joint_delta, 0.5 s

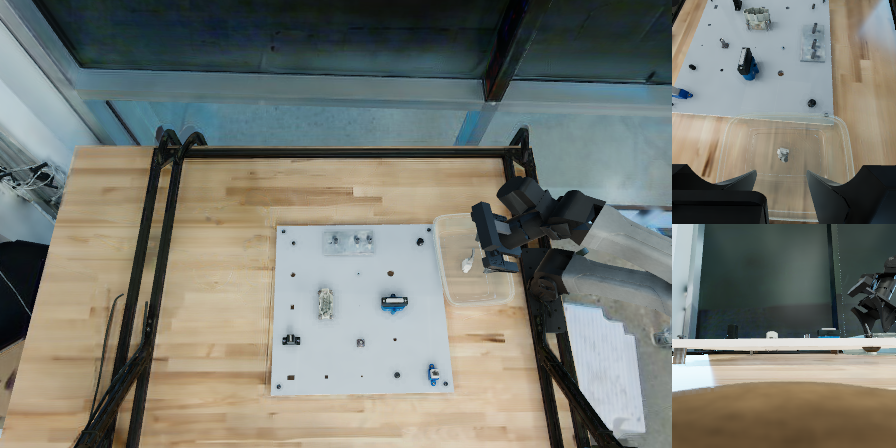R joints -38 44 32 -53 -23 -38, 145 -60 83, 55 7 -83, 10 -100 -2, 74. Camera 485 283 1040, -1 -40 -92, -100 0 1

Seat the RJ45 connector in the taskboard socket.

R500500500510500500500
